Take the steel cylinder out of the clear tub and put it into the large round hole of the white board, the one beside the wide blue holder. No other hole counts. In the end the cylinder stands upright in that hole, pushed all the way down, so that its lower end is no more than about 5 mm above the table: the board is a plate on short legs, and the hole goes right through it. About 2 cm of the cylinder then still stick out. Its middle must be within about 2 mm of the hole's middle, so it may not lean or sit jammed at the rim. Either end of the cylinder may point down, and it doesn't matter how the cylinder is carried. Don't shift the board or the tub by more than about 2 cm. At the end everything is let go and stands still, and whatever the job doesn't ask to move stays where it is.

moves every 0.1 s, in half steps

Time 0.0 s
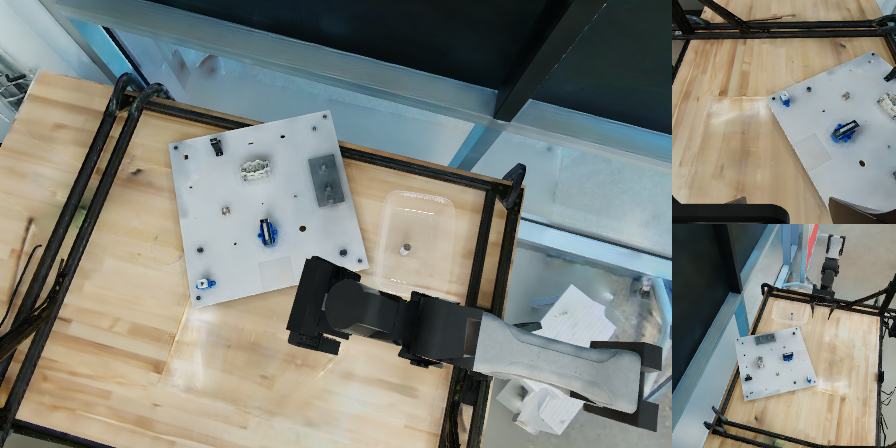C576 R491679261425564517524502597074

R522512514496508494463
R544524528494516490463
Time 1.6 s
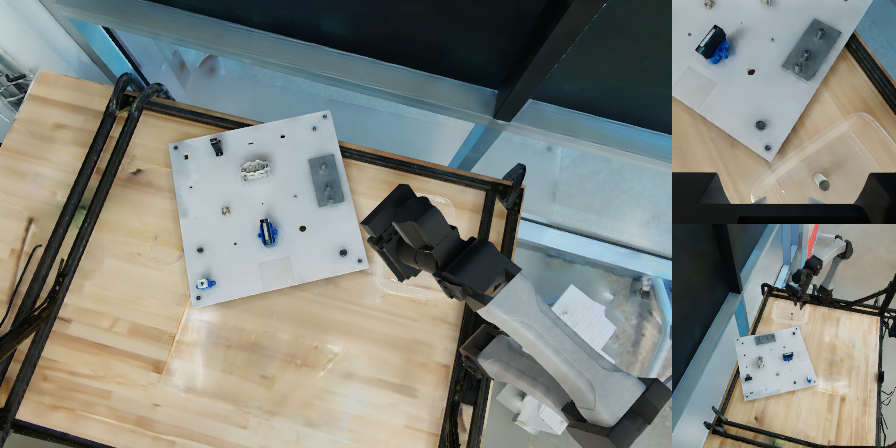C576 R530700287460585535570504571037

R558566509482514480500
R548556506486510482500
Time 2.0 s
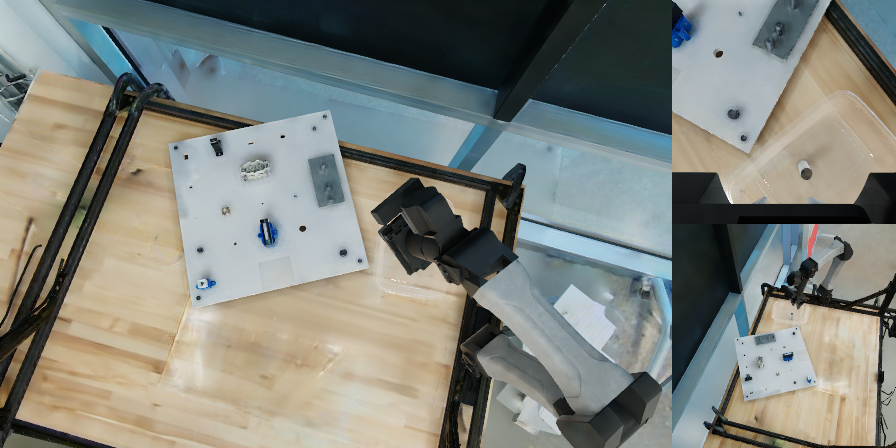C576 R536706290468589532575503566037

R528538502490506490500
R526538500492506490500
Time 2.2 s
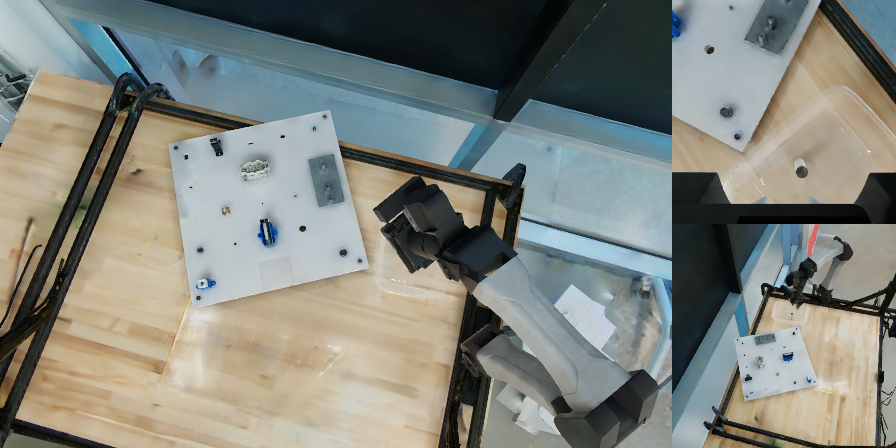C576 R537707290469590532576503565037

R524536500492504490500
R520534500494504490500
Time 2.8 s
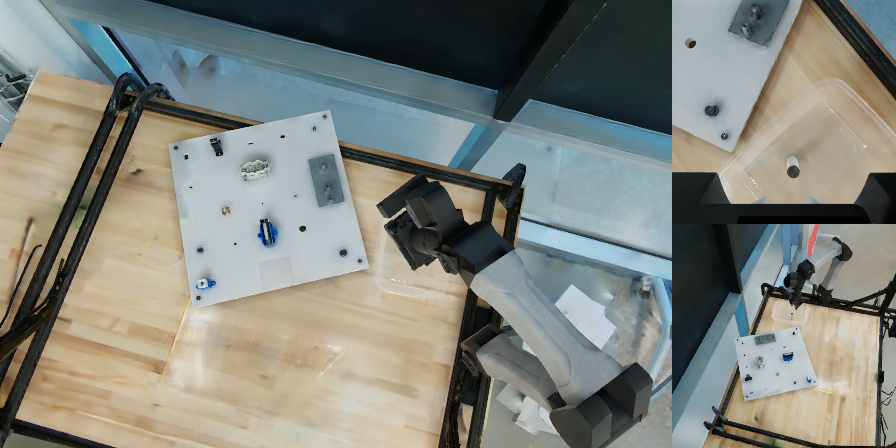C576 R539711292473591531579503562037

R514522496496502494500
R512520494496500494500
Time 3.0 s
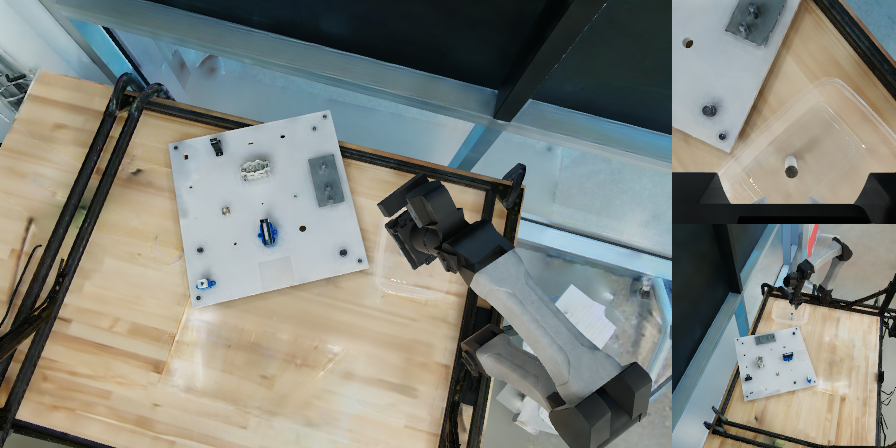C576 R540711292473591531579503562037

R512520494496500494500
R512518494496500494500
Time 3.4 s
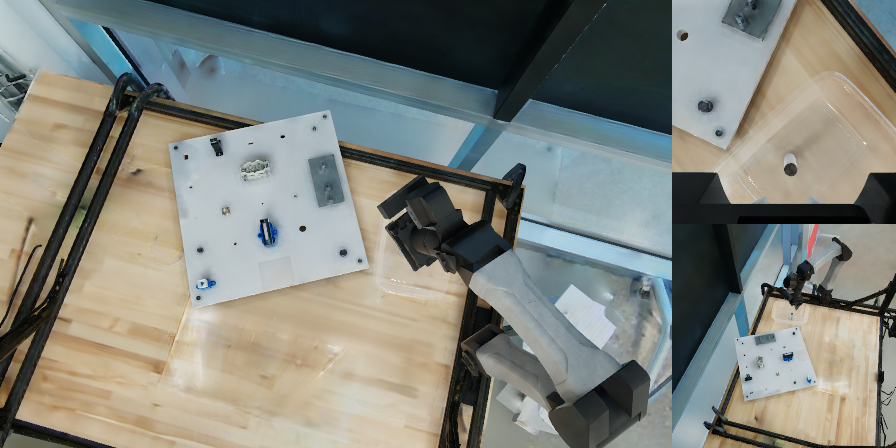C576 R541713291474592530579502562037

R504506498
hold
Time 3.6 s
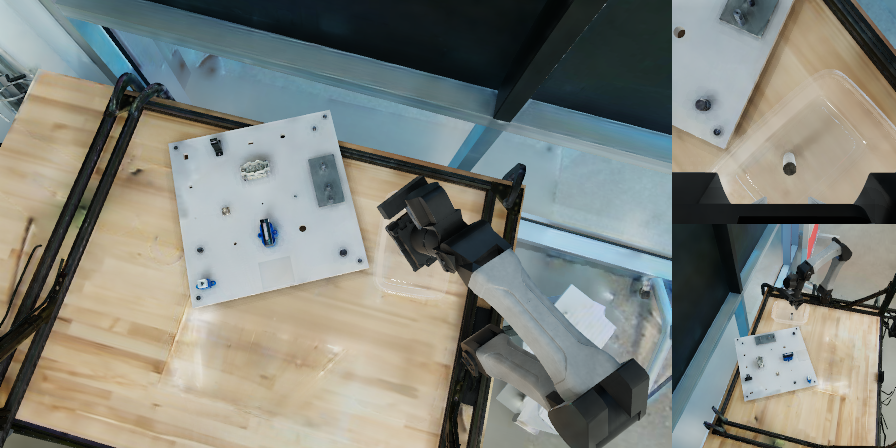C576 R541713291475592530579502562037

hold
hold
R498526506492500494500
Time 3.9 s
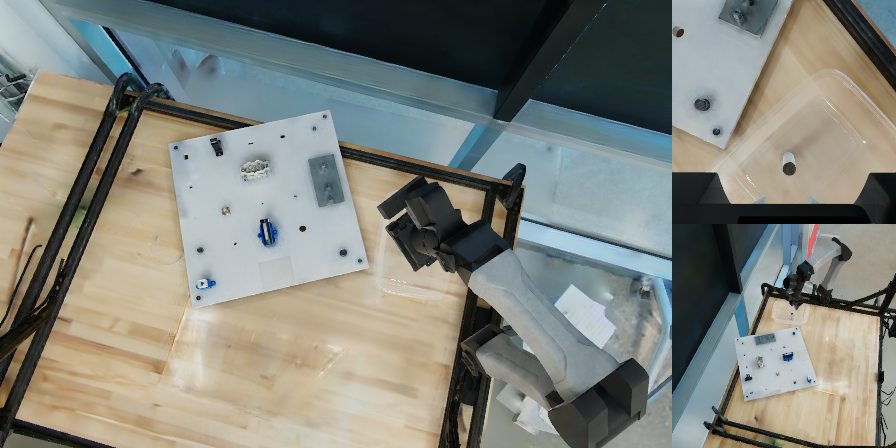C576 R541713291475592529579501562037

R496544510486500490500
R496550514484500488500
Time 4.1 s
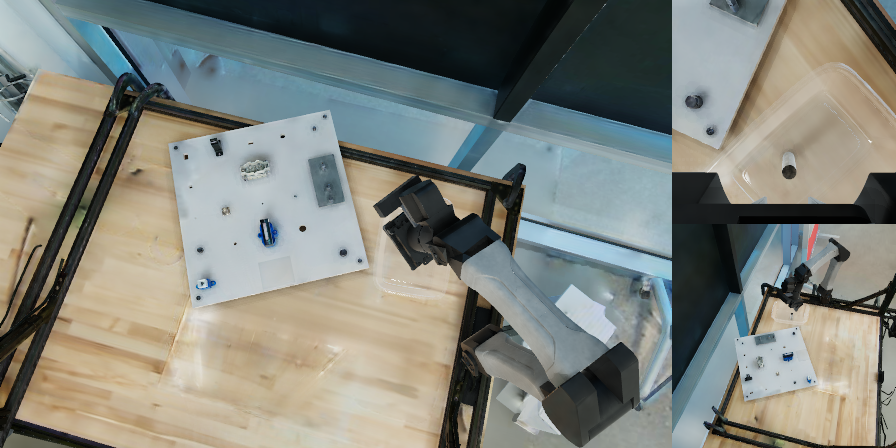C576 R541718291479595523579502562037

R494542514488500490500
R492530516494500494500
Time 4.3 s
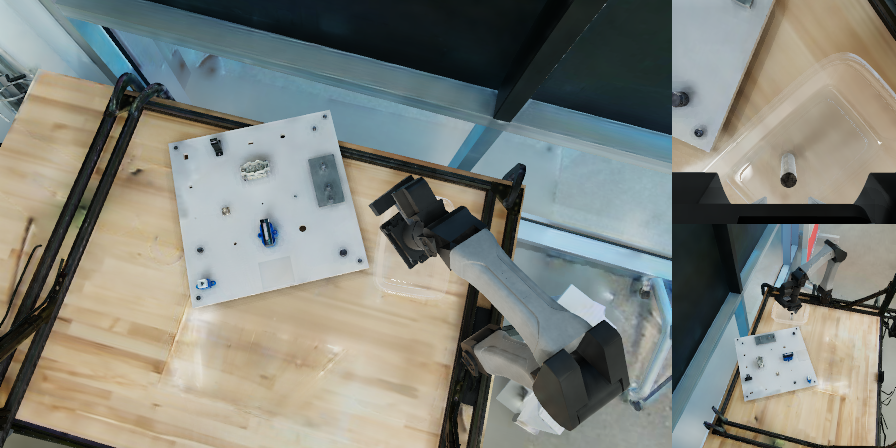C576 R541722292483597519579502561037

R490522516496500496500
R488518516498500498500
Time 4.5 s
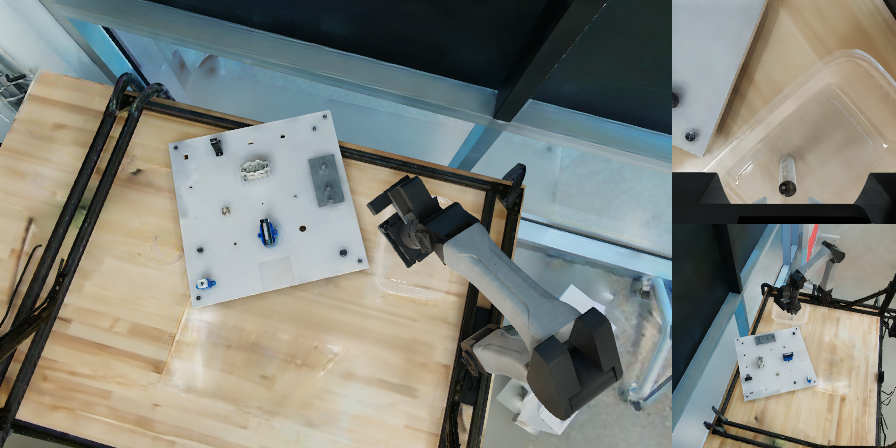C576 R541725292485598516579502561037

R488512516498500498500
R488506516
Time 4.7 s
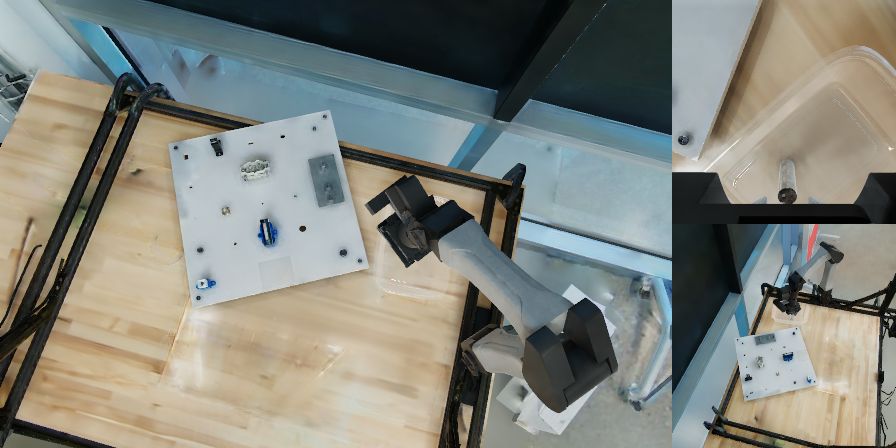C576 R541727292487598514579502561037

R488504516500500500500
R486502518502500500500
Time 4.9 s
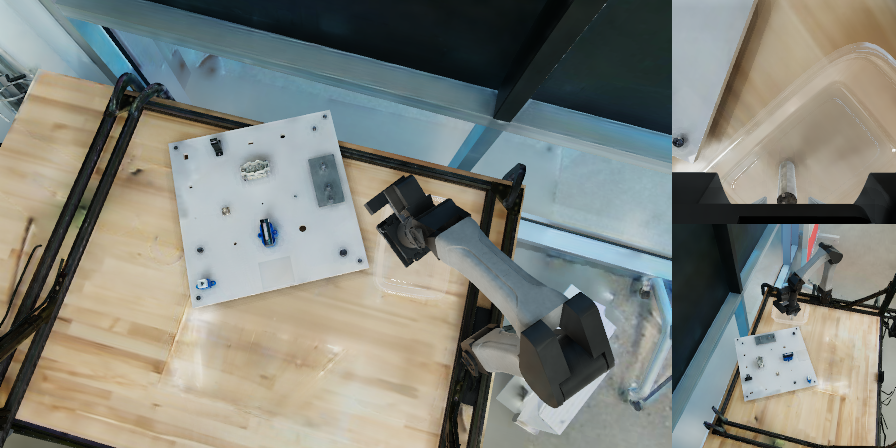C576 R541728292488598513579502561037

R486504518500500500500
R486500518
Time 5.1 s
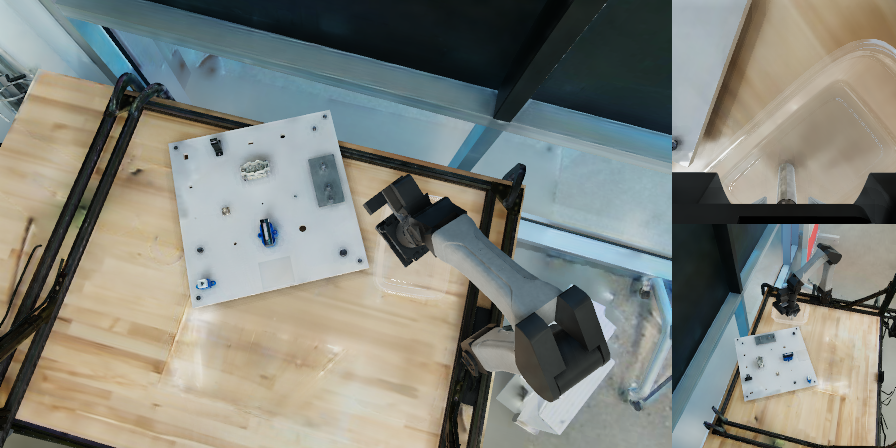C576 R542730292489599511579502561037

R484492518
R484488518506500504500
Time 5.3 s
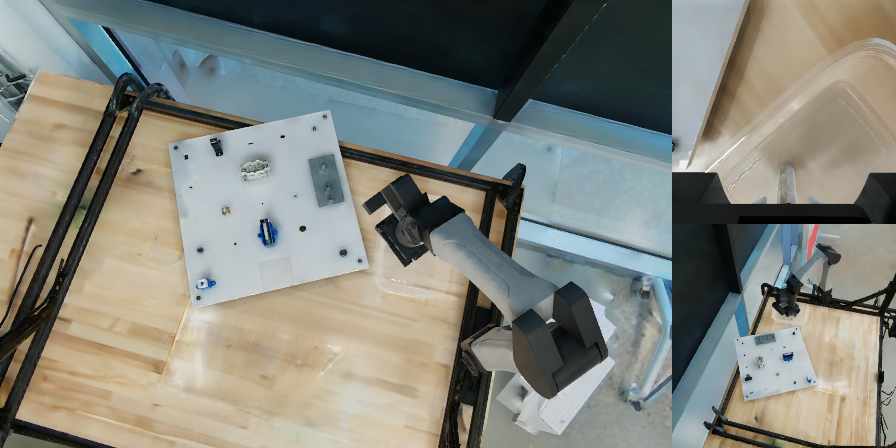C576 R541730292489599510579502561037

R484486518506500504500
R484488516506500504500
R486488516506500504500
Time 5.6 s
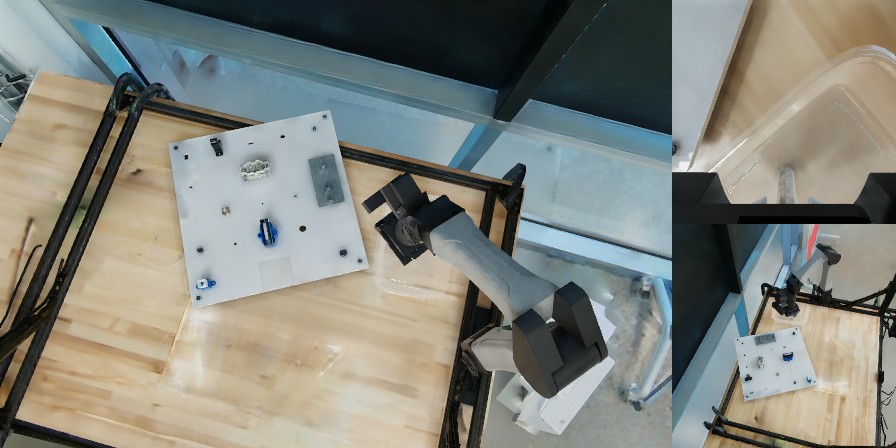C576 R541730293489599511579502561037

R488490512
R494494508
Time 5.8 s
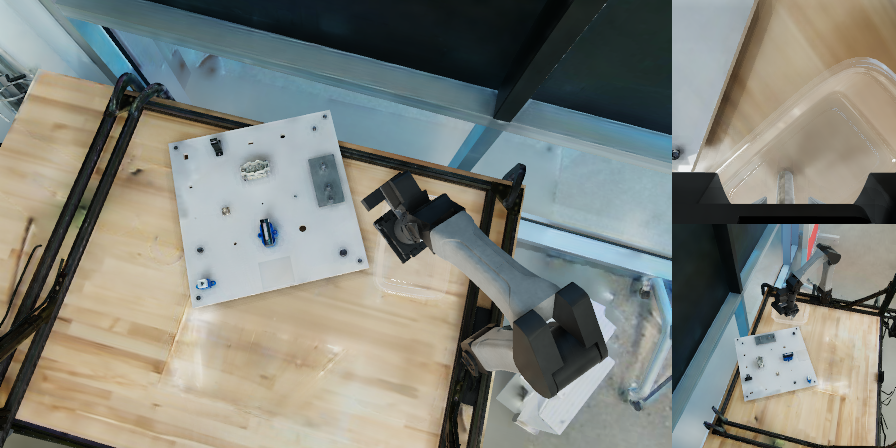C576 R540729294488598513579502561037

R496498502
hold
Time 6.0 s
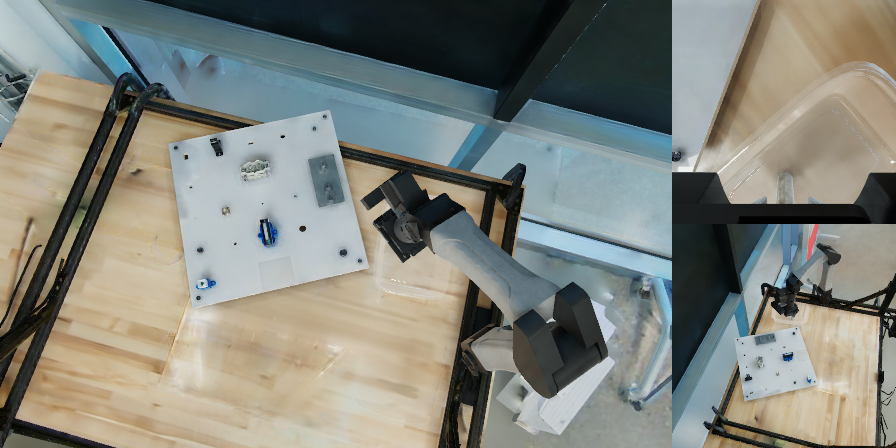C576 R540729295488598513579502561037

hold
R500500498500500500463
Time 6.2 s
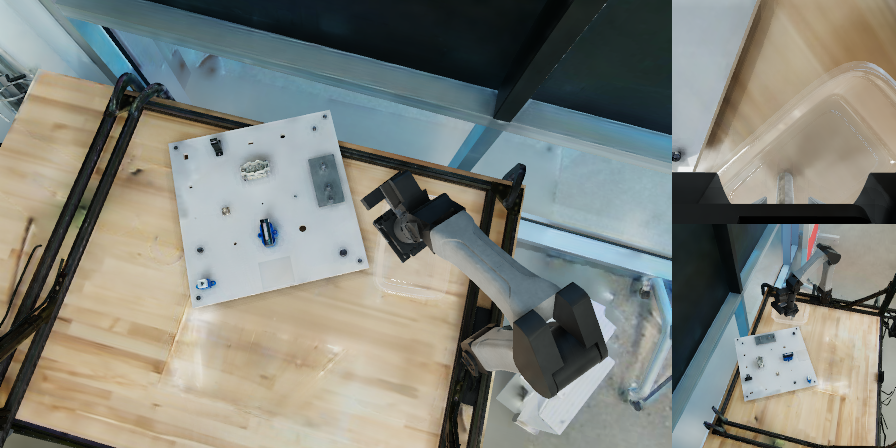C576 R540729295488598513579502561030

R498500498500500500463
R500500498500500500477
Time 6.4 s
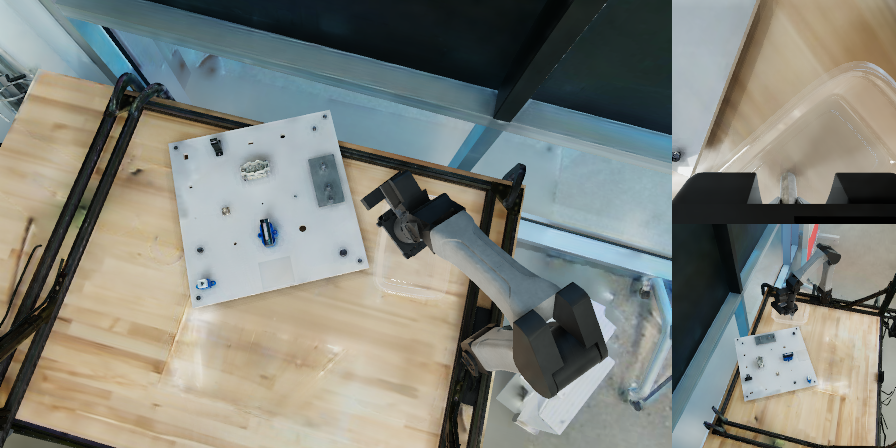C576 R540729295488598513579502561013

R498500498500500500487
R500500498500500500487
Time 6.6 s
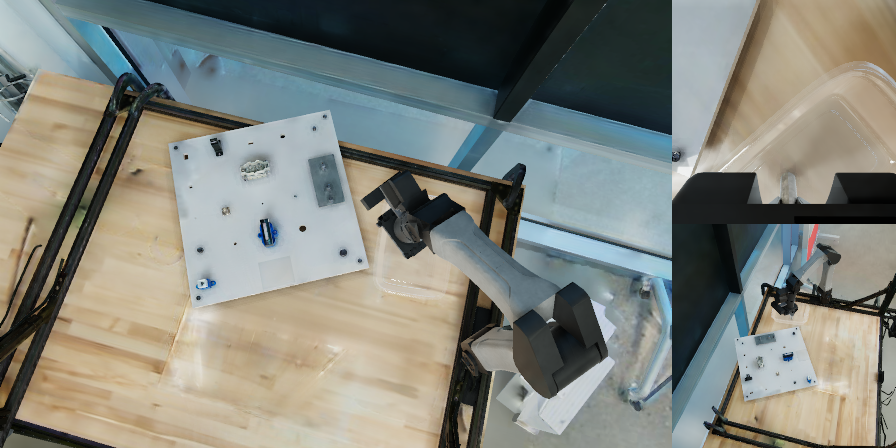C576 R540729295488598513579501561013

R500500498500500500488
R500470498498498502490
R498442498494494504490
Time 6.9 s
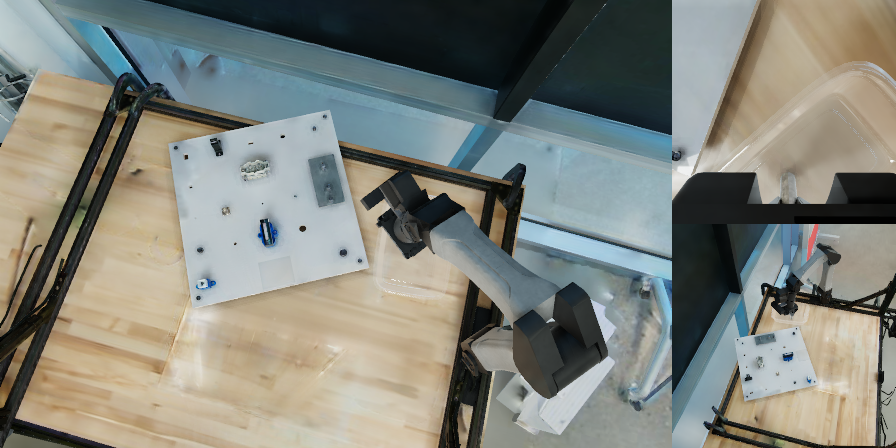C576 R540728295488598513579501561013

R494400500492490508490
R490372498490486512490
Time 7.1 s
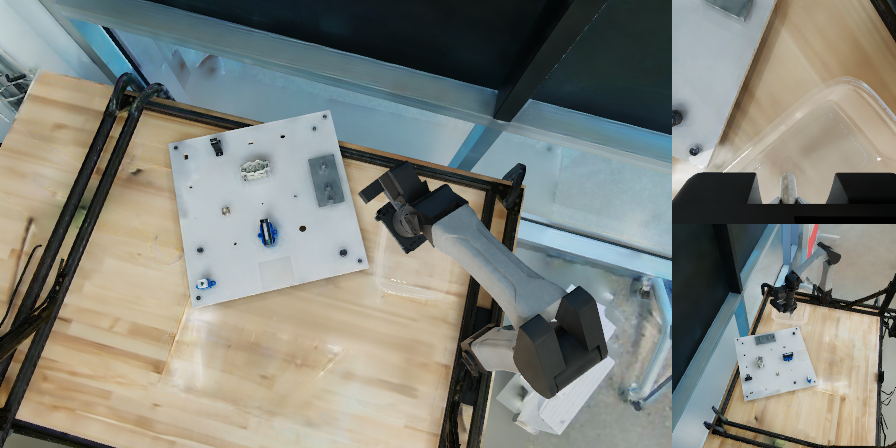C576 R538720297486598513578503563013

R464380496486482512490
R444398493480482510490
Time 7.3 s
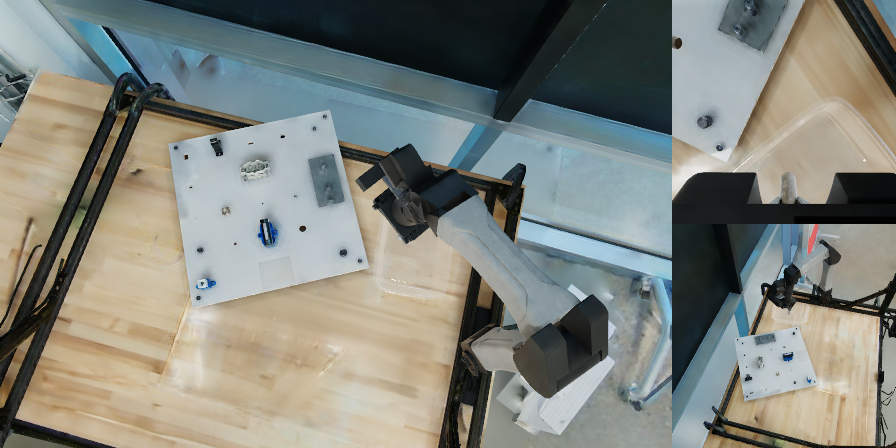C576 R534709300481597514576506565013

R428444491478482506490
R422484487474482504490
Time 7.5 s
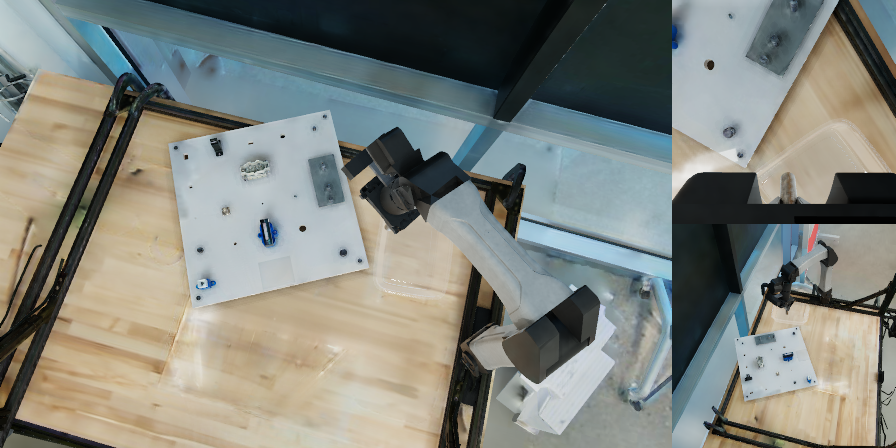C576 R527704302478597511572509569013

R426504485476484502490
R424502495478488504490
